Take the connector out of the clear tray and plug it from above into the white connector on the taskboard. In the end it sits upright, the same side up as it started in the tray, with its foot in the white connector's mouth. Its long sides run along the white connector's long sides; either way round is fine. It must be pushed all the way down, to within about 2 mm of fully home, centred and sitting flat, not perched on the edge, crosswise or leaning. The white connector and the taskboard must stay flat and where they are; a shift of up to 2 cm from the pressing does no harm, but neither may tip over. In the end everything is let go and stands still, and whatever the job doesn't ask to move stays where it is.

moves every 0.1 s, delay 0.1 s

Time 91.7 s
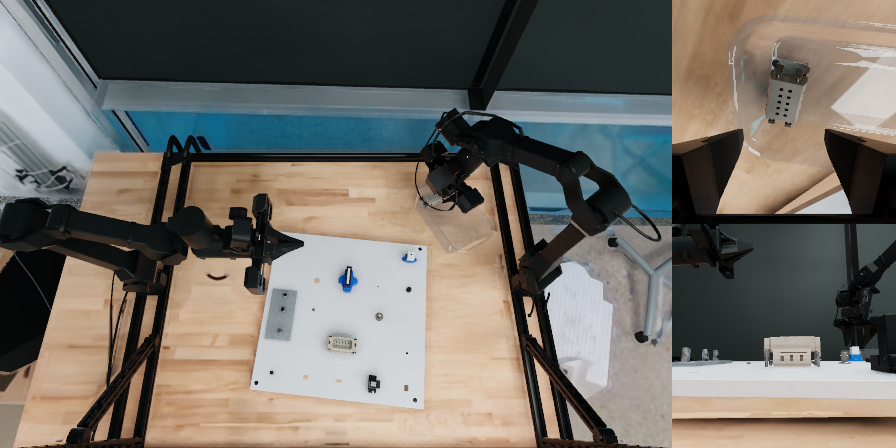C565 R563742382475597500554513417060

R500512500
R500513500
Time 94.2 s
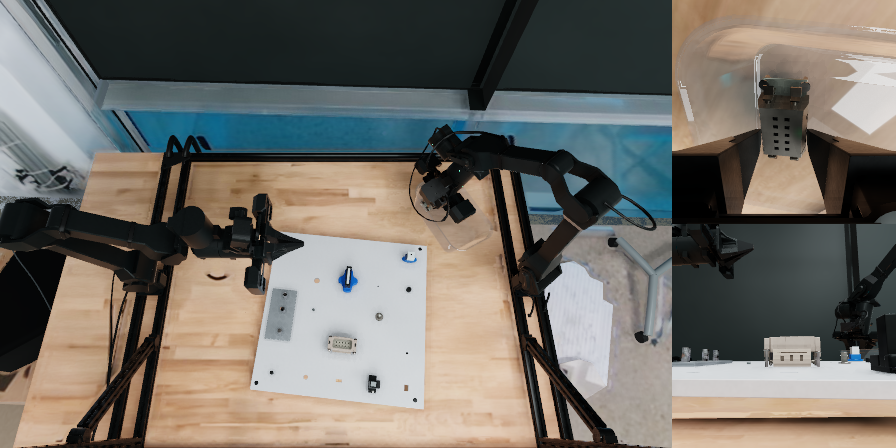C565 R562751381475597499554513417033

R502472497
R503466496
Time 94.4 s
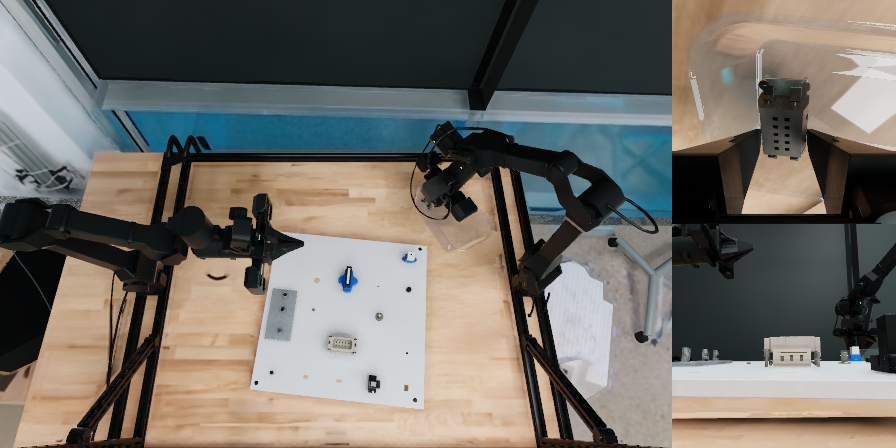C565 R563746380476597499554513417032

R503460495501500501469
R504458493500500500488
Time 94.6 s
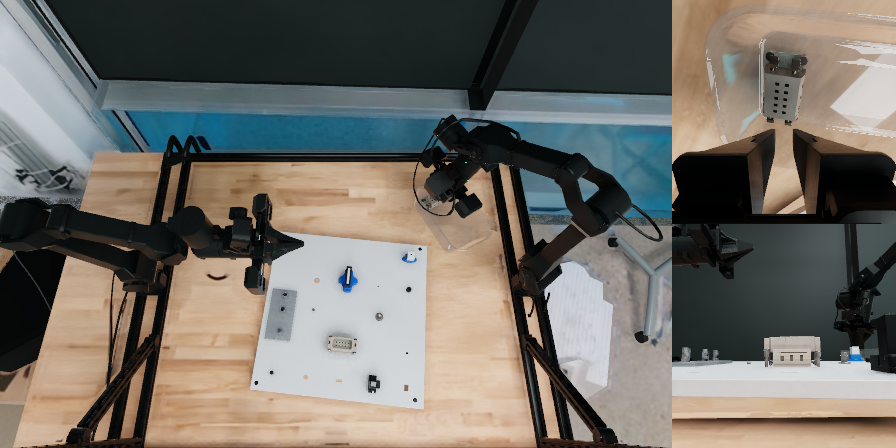C565 R563739379475597499554513417000

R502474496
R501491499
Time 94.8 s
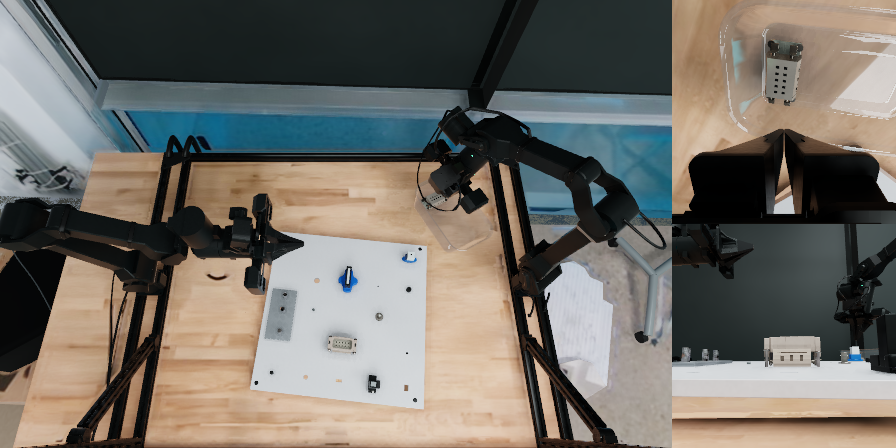C565 R564732378475597499554513417000

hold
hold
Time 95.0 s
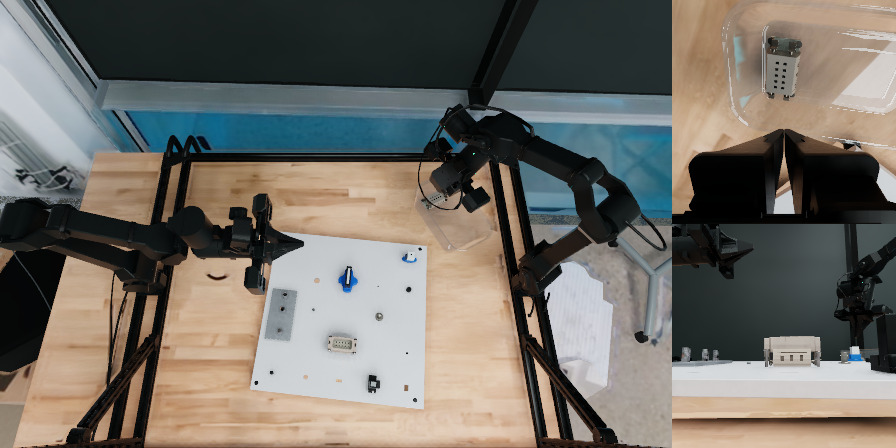C565 R564732378475597499554513417000

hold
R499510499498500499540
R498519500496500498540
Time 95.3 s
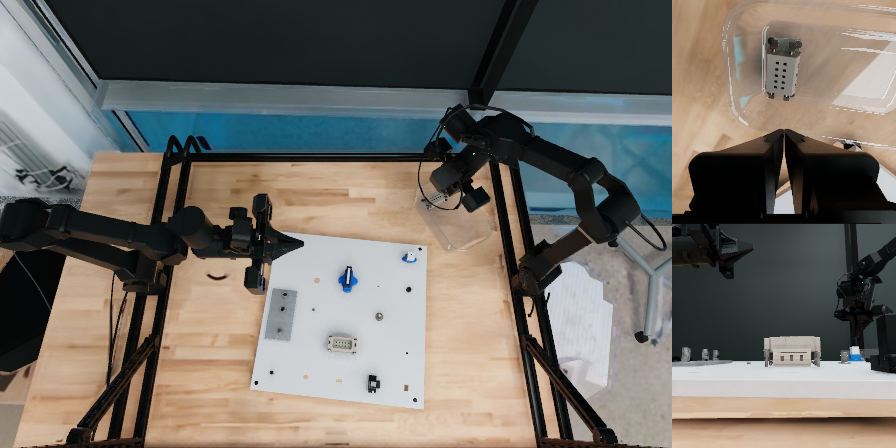C565 R564733378476597499554512417009

R498524500495500497540
R498524501495501497528
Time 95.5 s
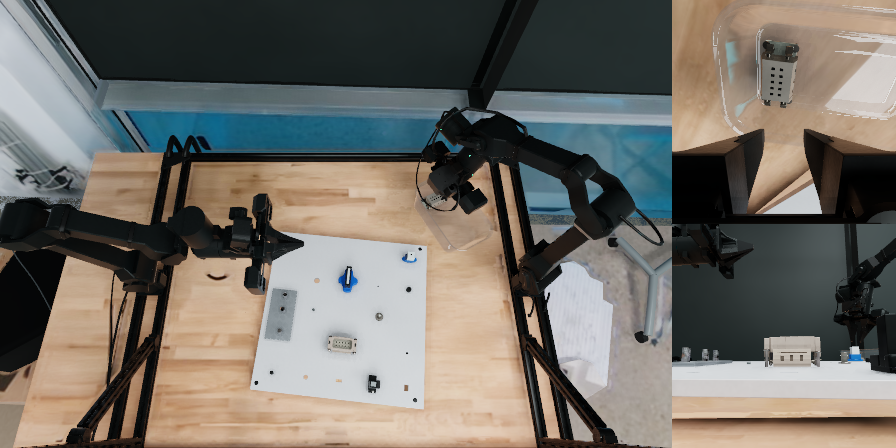C565 R563738378478597495554508416042

R499523500497501498515
R499520500499500499506
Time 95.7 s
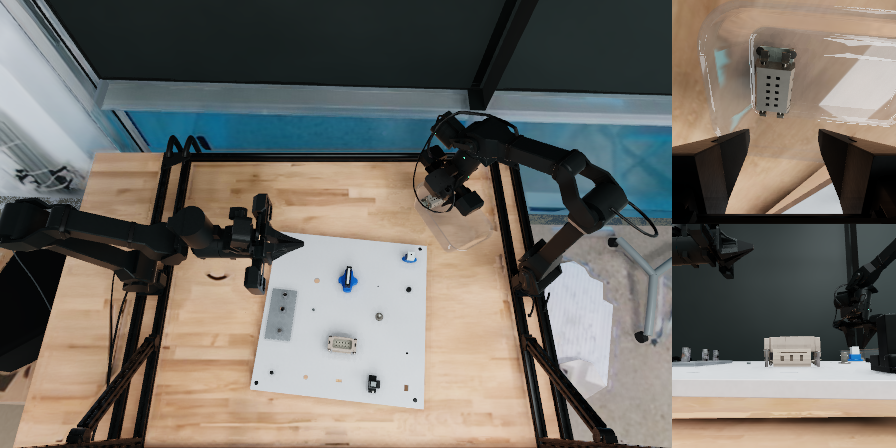C565 R563743379480598493554505416056

R499512500
R499510500
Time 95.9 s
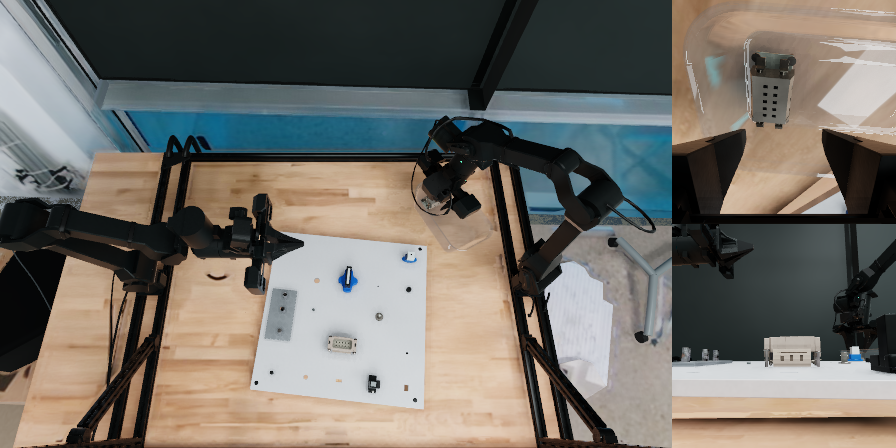C565 R563746378480598493554505416056

R500510500
R500511500
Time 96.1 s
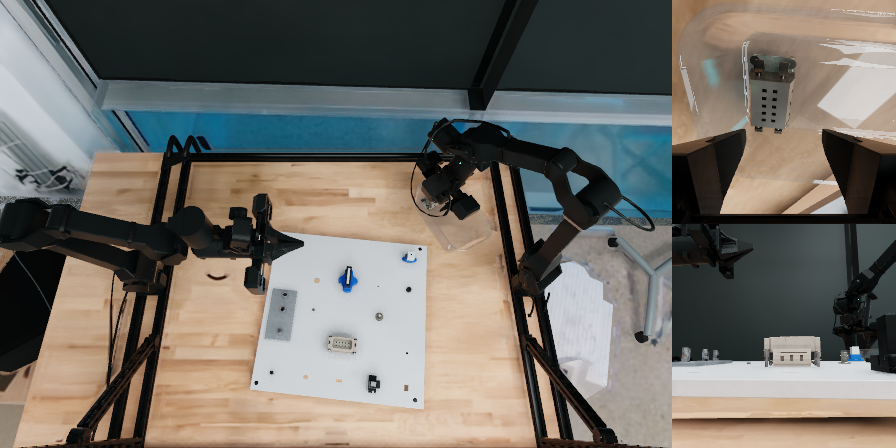C565 R563748378480598493554505416056

R500508500
R500507500
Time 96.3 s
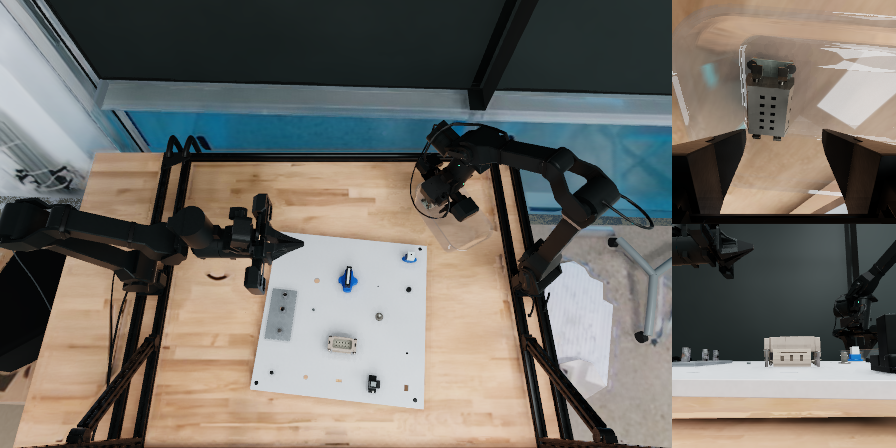C565 R563749378480598493554505416056

R500506500
R500504500
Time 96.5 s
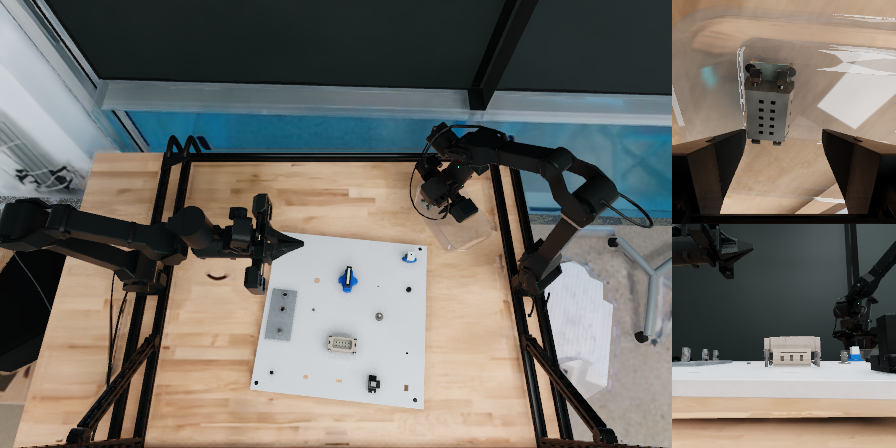C565 R563750378480598493554505416056

R500504500
R500505500
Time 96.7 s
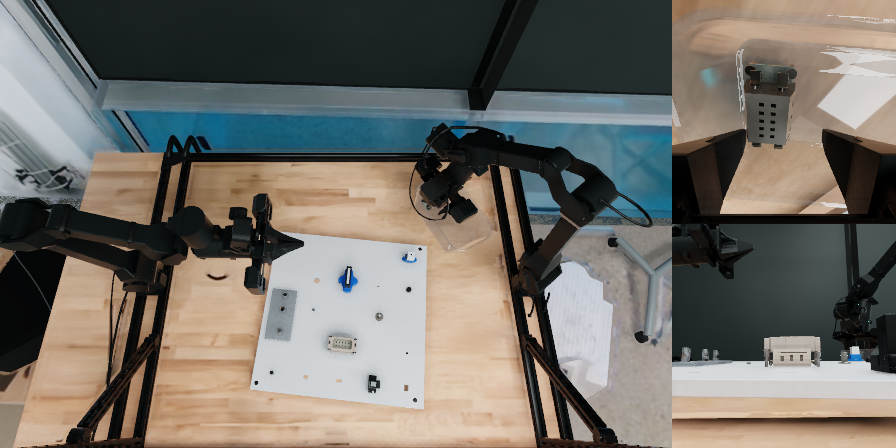C565 R563751378480598493554505416056

R500505500
R500502500
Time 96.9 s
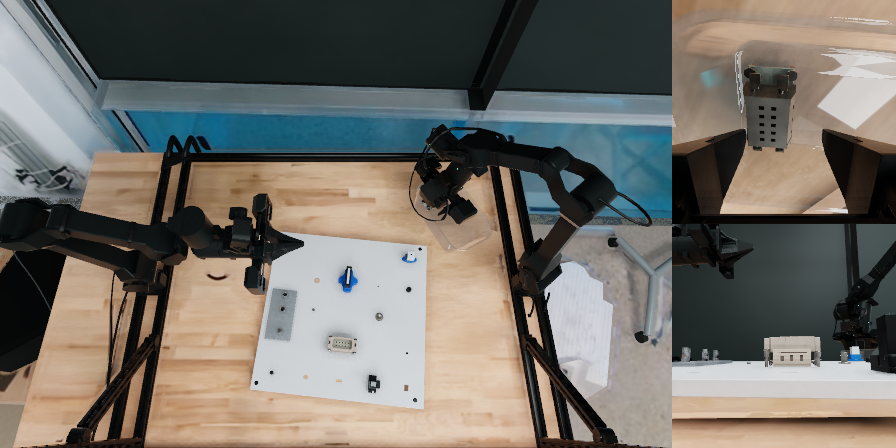C565 R563752378480598493554505416056

hold
hold
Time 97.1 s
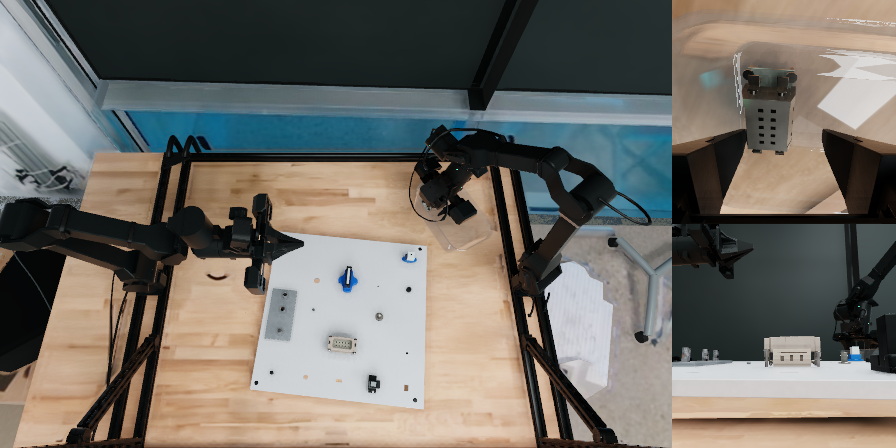C565 R563752378480598492554505416056

hold
R500500505
R500500509500499500500
R500499508
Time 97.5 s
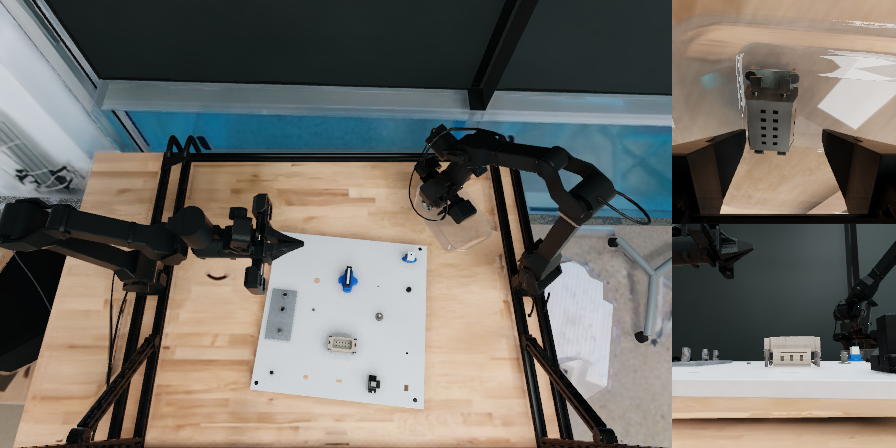C565 R563752380480598493554505416056

R502499505
R504500504500499500500
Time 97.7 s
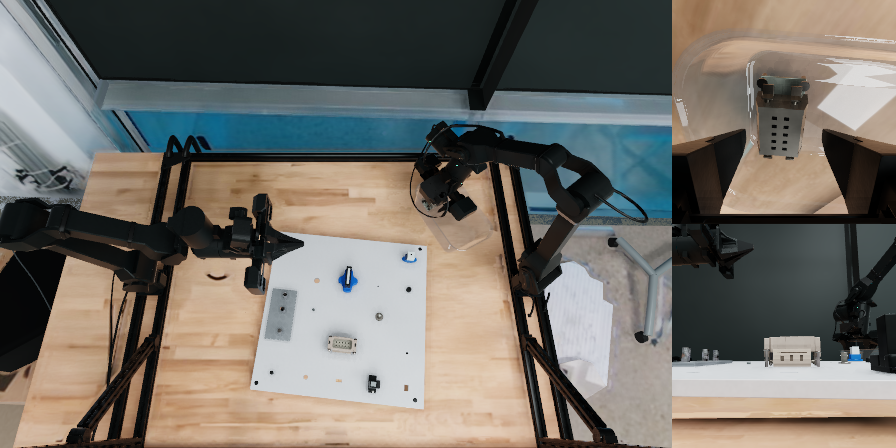C565 R563752381480598492554505416056

R505500506
R504501505500498500500
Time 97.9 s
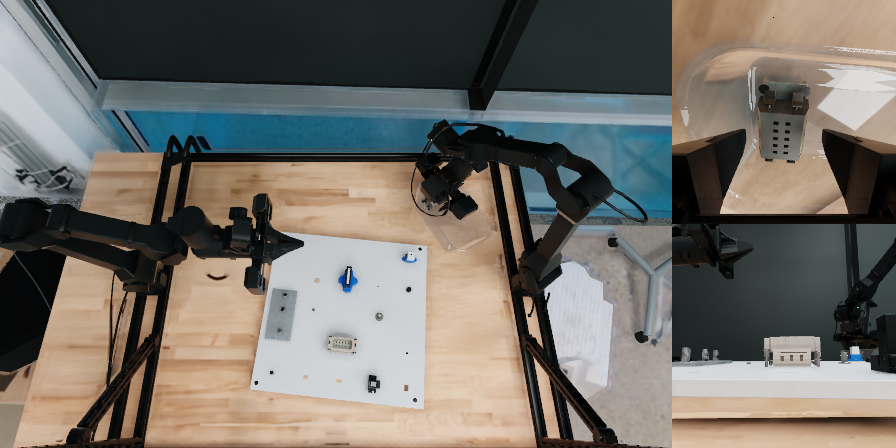C565 R565752382480598492555505417056

R504500504
R504500504
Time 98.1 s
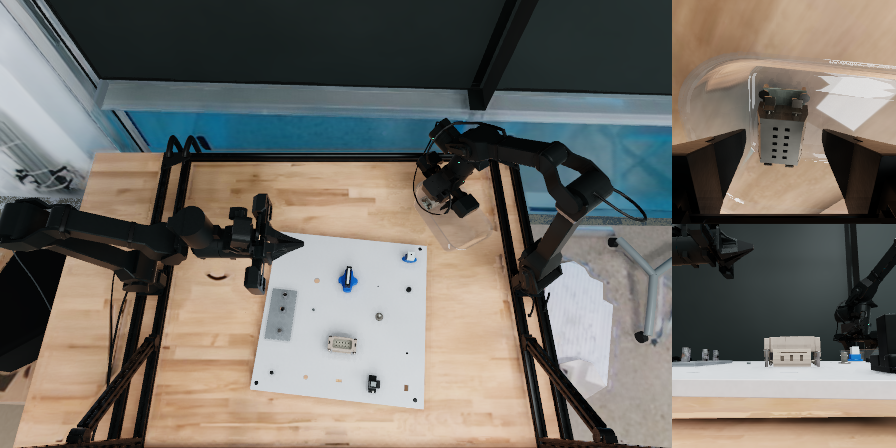C565 R565752383480598492556505417056

R502500503
R501500501500499500460
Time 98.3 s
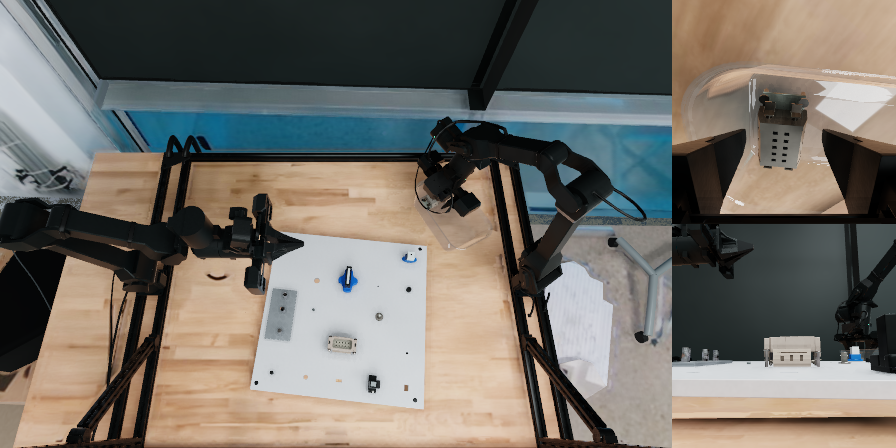C565 R566752384480598492556505417056

R500500500500499501460
R500500500500500501460
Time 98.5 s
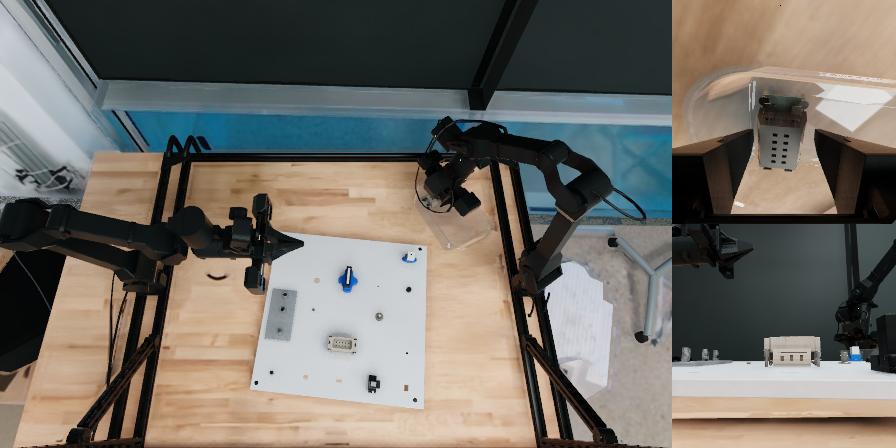C565 R566752384480598492557505418034

R500500500500500500467
R499500500500500500467
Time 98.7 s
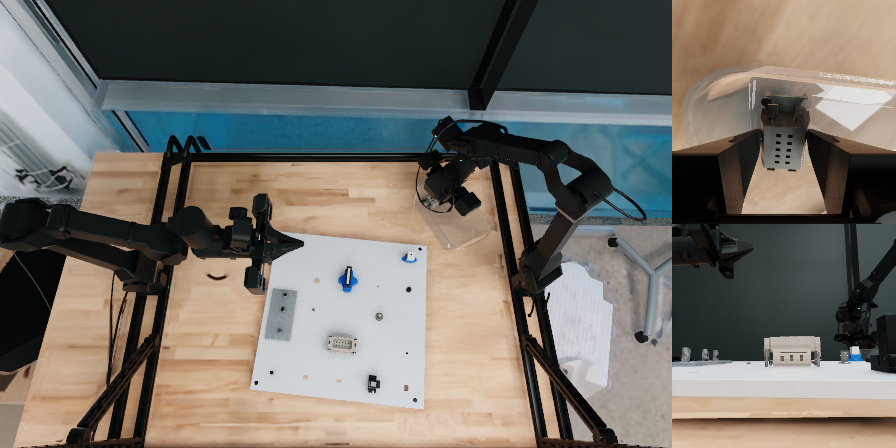C565 R566752384479598492556505418034

R499500500500500500467
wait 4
R501491500
R501483499
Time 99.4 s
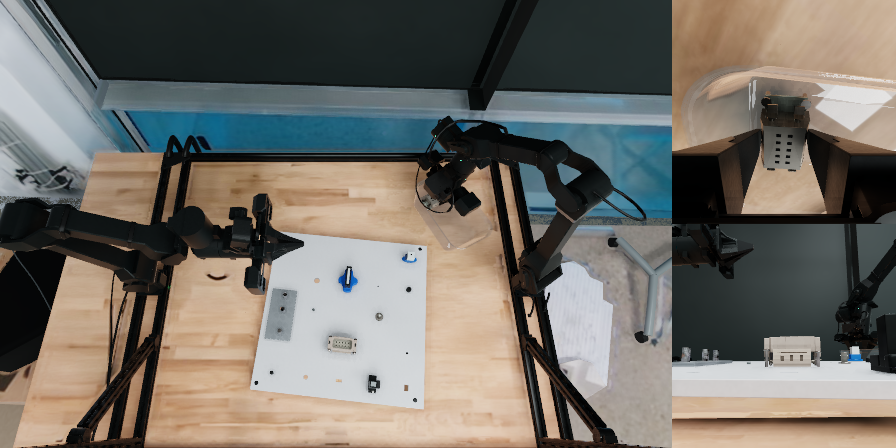C565 R566752384479598492556505418034

R501473498
R502467497
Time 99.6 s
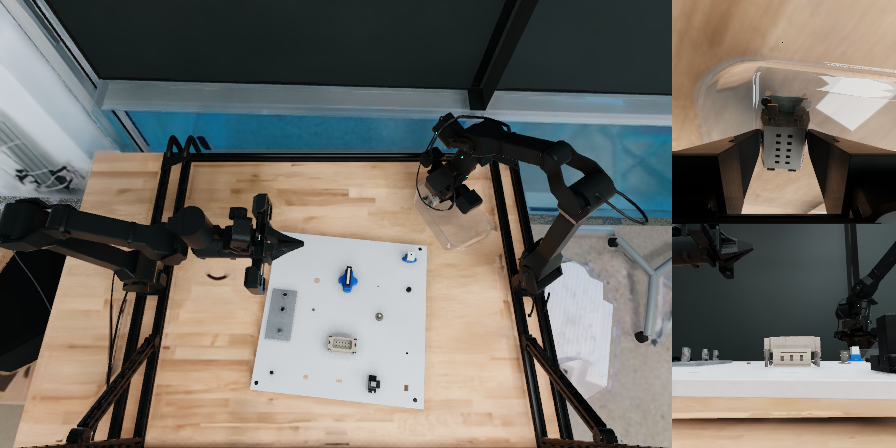C565 R566747383480598492556505418034

R502461497
R502459496
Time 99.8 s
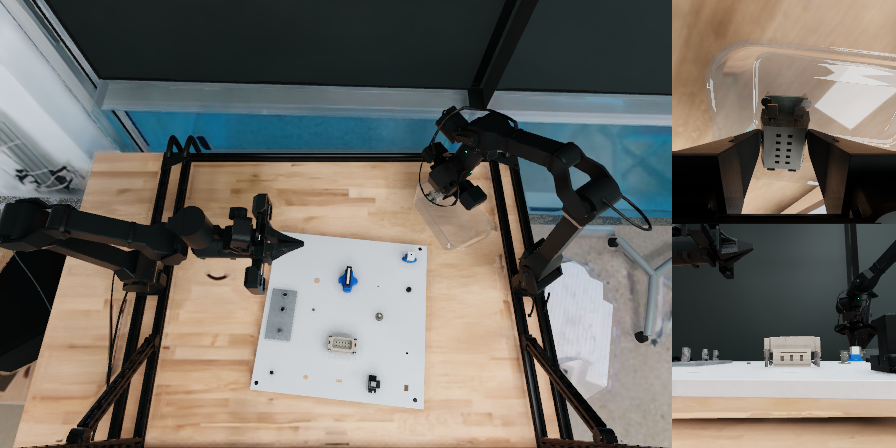C565 R567741383480598492556505418034

R501474498
R500491499
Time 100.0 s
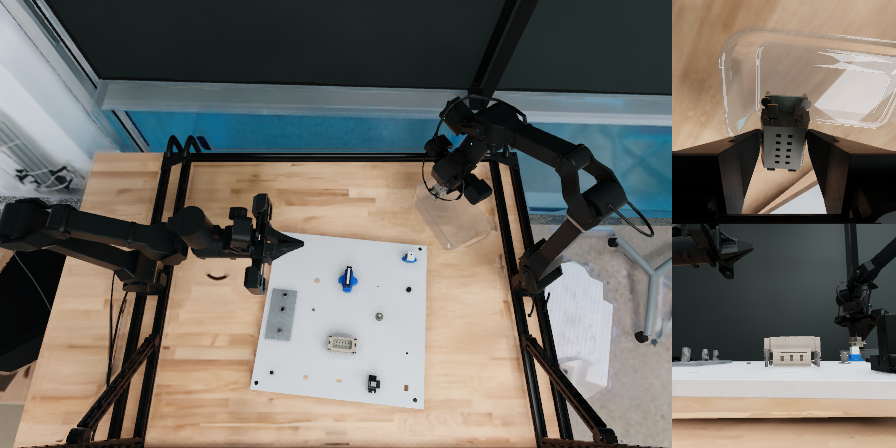C565 R567732382480598492556505418034

R500500500
hold
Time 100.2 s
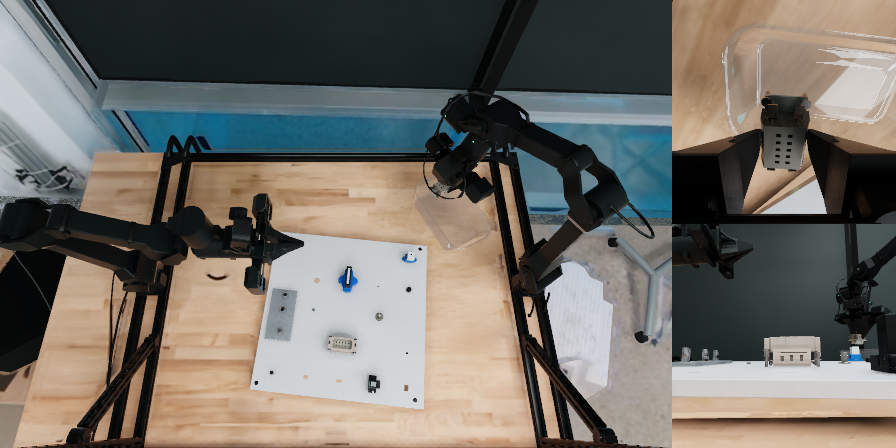C565 R567733382480598492556505418034

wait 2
R494499490500502500490
R487499480499504500490
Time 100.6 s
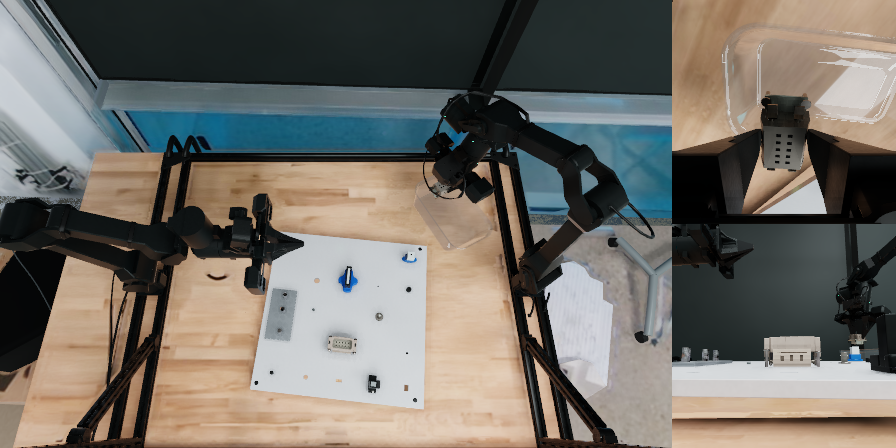C565 R566732381480598492556505417034

R481499472499505500490
R480498470500506500490
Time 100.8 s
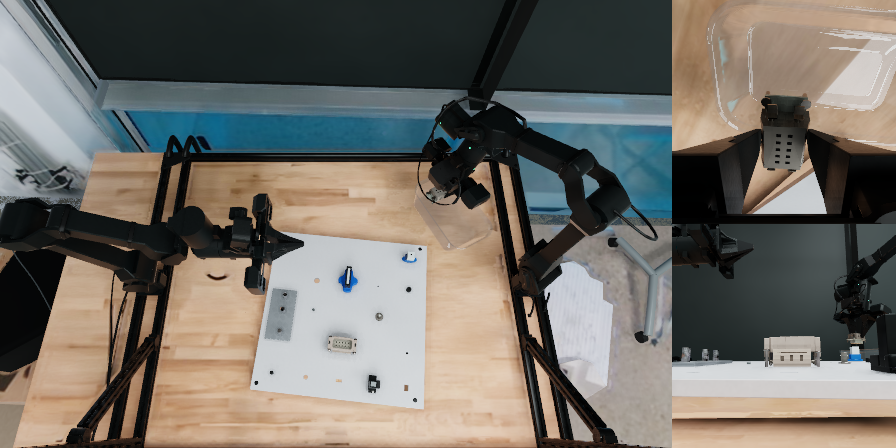C565 R563732376480598492553504415034

R483499473500505500490
R483499473499505500490
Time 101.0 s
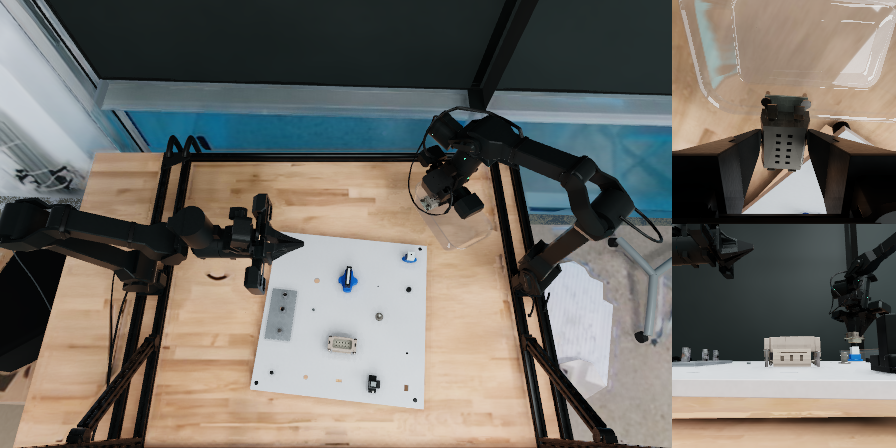C565 R559732370480598493549504413034

R481499471499505500490
R479498469500506500490
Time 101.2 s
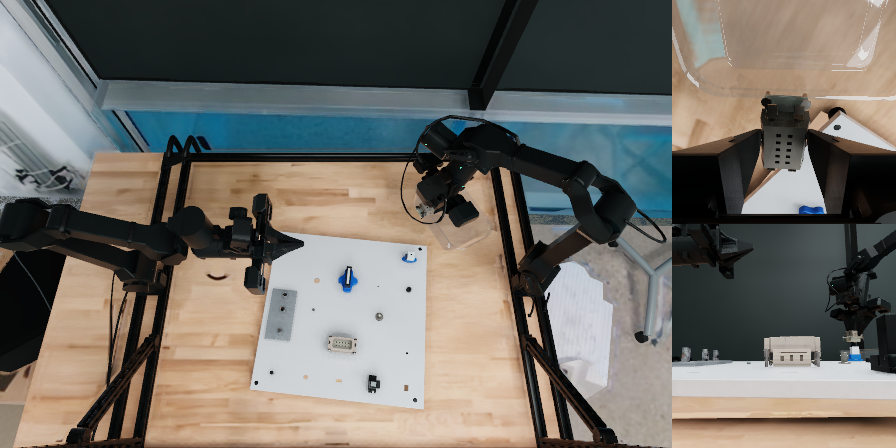C565 R555732364480598493547503412034

R488499482500504500490
R488498482500504500490
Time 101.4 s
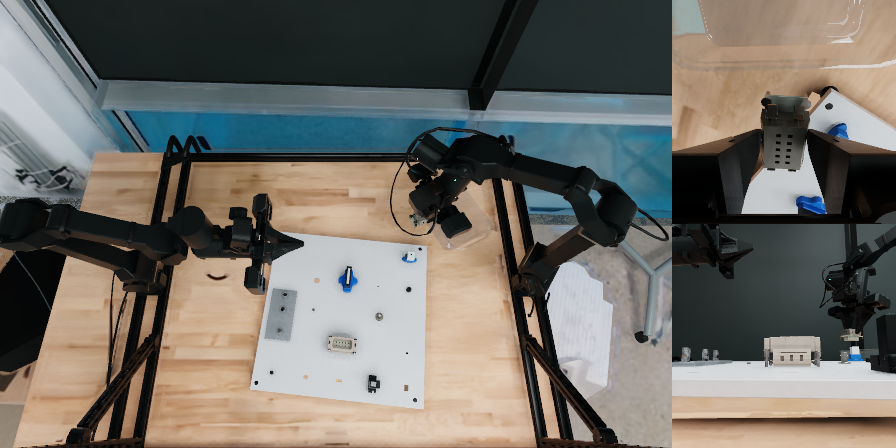C565 R552731359480598494543503410034

R484498476499505500490
R478498468499506501490
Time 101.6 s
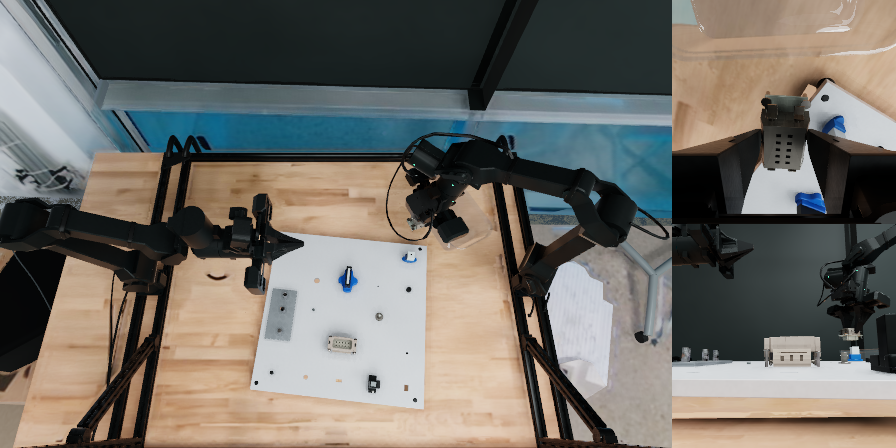C565 R549731355480598494541503409034

R487499481500504501490
R488499481500504500490
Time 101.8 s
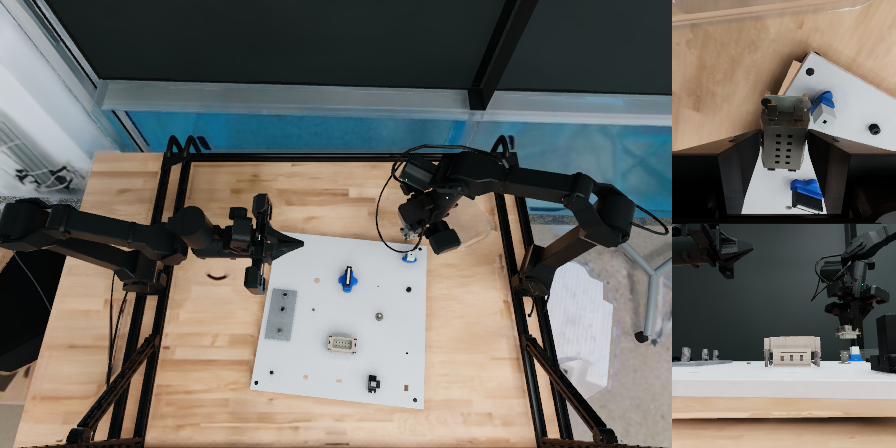C565 R545731350479598494537503407034

R484499476499505499490
R479498469499506500490
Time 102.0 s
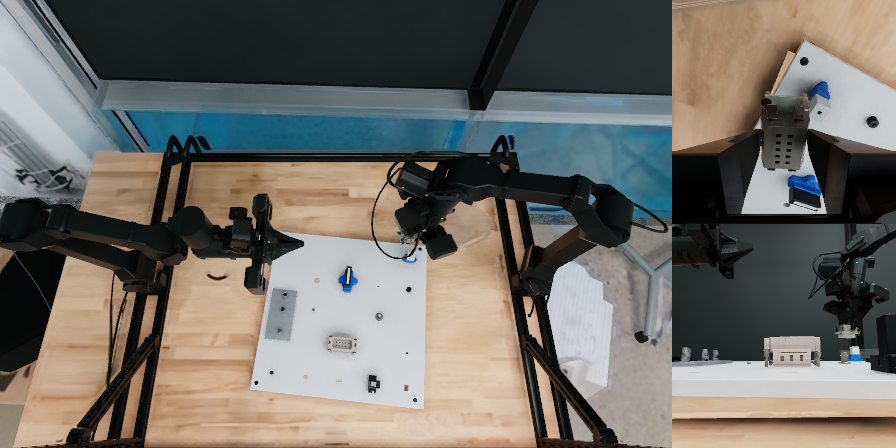C565 R543731345480598495535503406034

R487499481499503500490
R488499481500503500490
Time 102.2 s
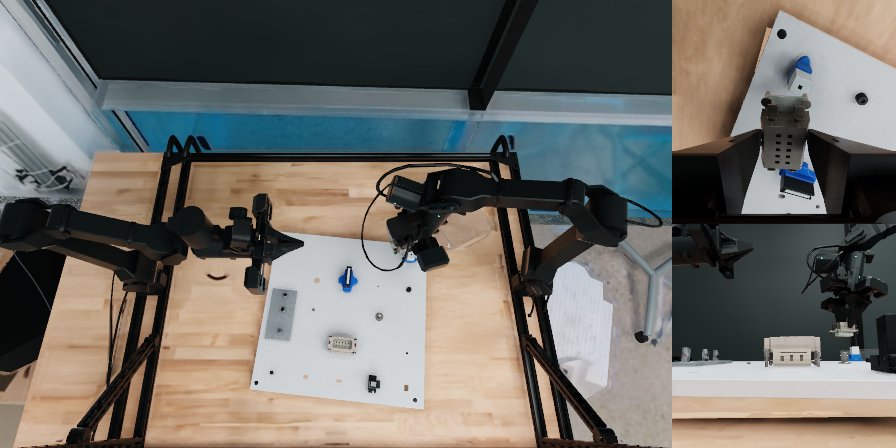C565 R539730340479598495531502405034

R484499476500505500490
R479498469499506500490
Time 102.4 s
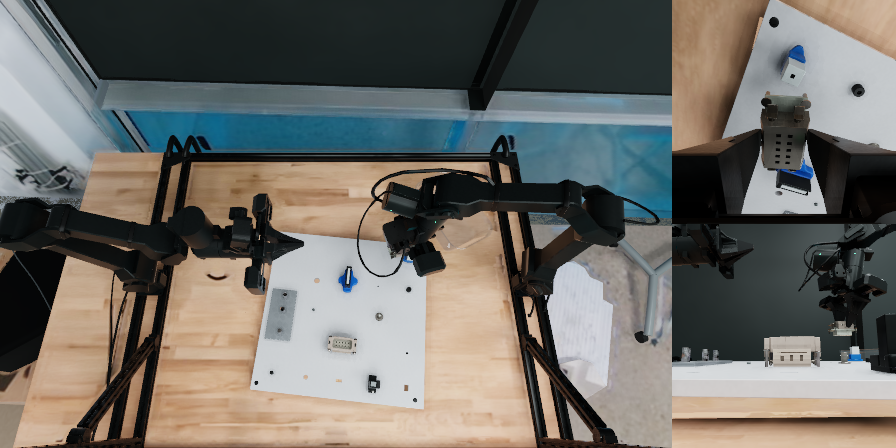C565 R537730336480598496529502404034

R487498482499504501490
R487499481500504501490
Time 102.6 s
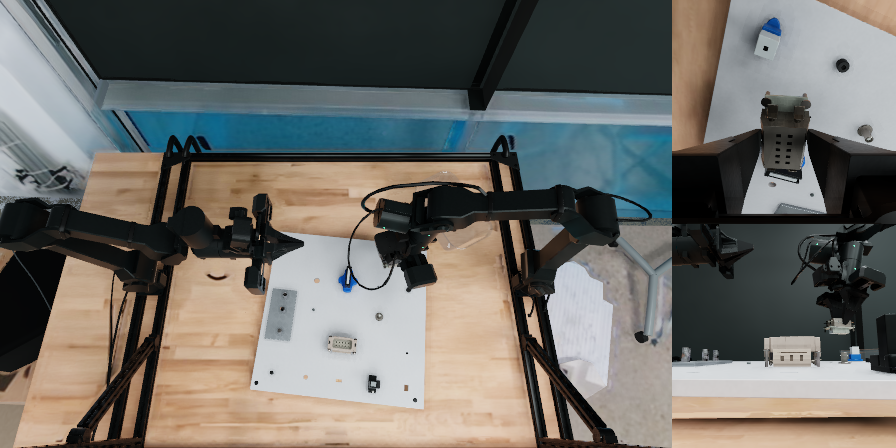C565 R533730331479598496526502403034

R483499475500505500490
R479498468500506500490
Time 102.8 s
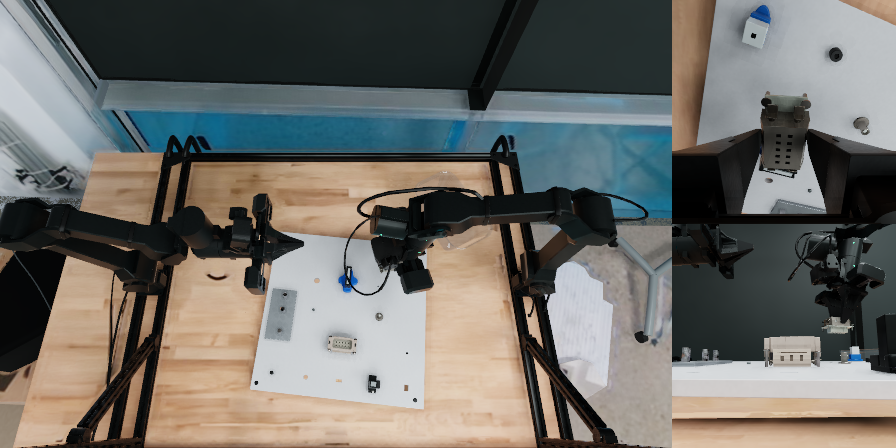C565 R530730327479598497522502403034

R488499482499503500490
R487499482499504500490
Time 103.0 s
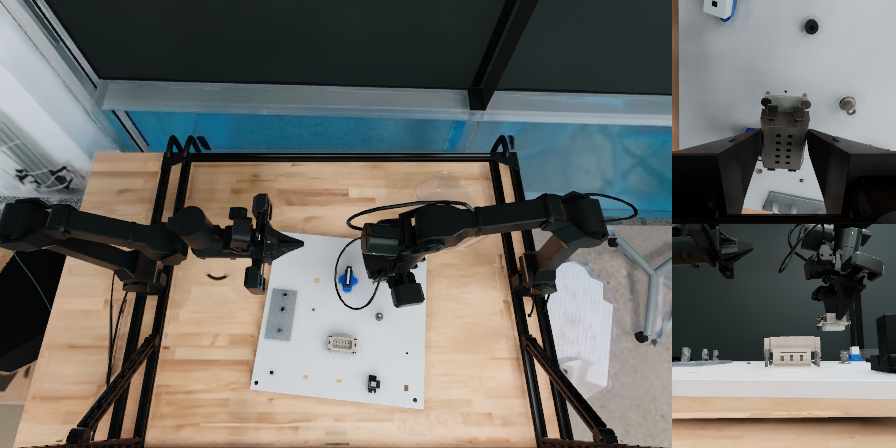C565 R527730322479598497519502402034

R483499476500505500490
R479498467500506500490
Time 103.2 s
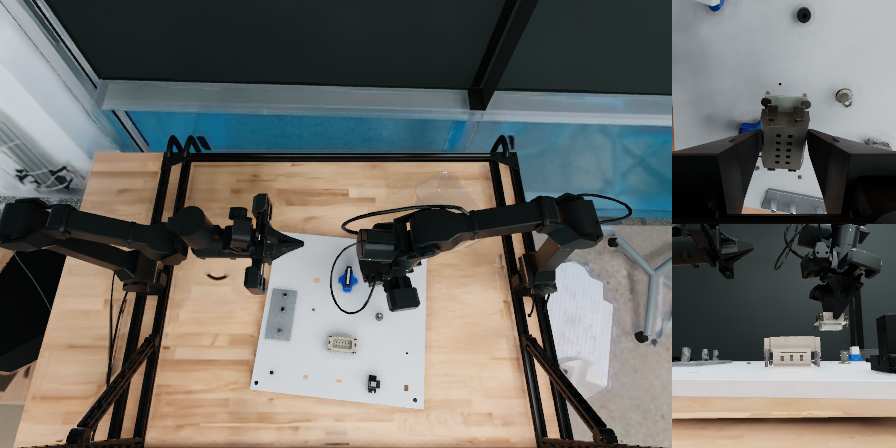C565 R524730317479598498517502401034

R488499481499504500490
R487498482499504500490
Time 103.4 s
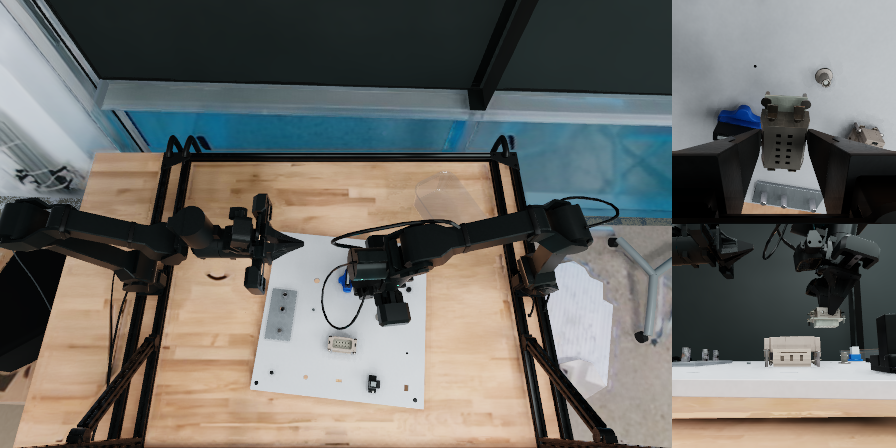C565 R521729312480598499513501401034

R484498476500505500490
R480498468500505500490
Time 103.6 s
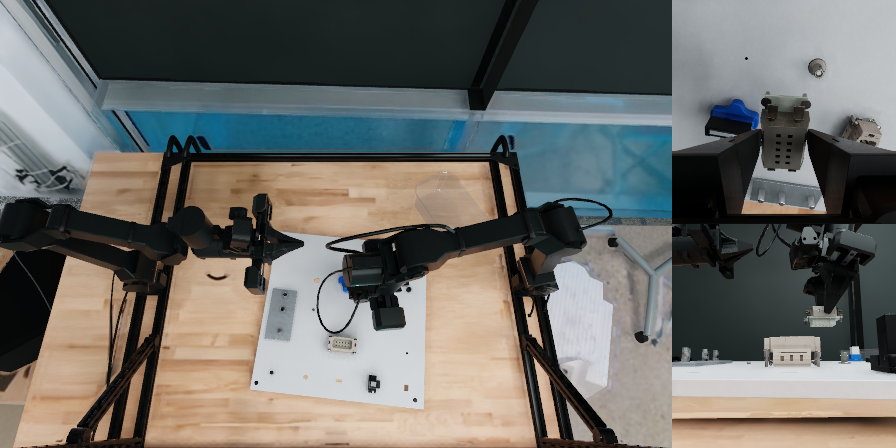C565 R518729308480598499510501401034

R488499481499503500490
R487500482499503500490
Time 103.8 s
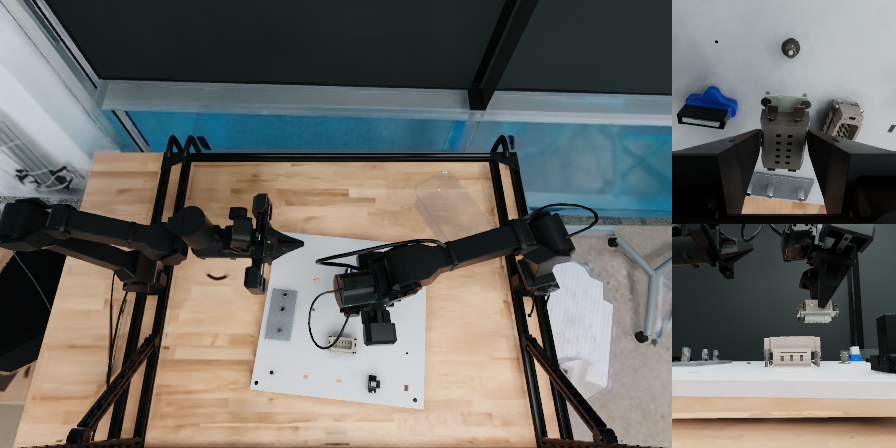C565 R515729303480598500507501400034

R484500476500504500490
R482500471500504500490
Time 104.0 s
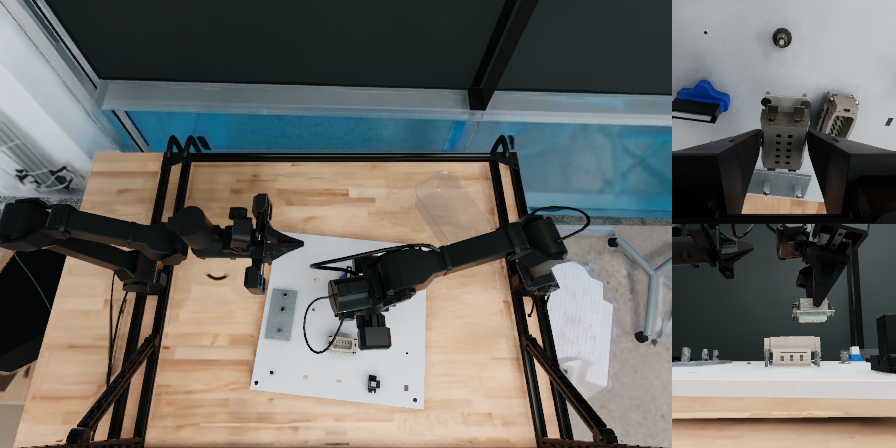C565 R511729299480598500505501400034

R487499480499503501490
R490504487499503500490
